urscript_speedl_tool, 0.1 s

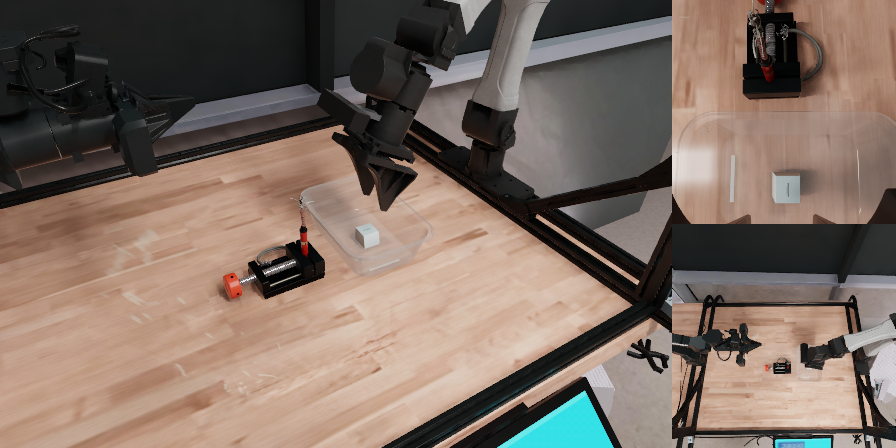R 71 452 696, -40 89 -23, -47 1 88, 48. Camera 541, 1 59 81, 100 -1 0

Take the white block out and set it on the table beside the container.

speedl(in_tool([0.003, 0.000, -0.003, 0.01, 0.03, -0.01]), a=5)
rq_move(86)
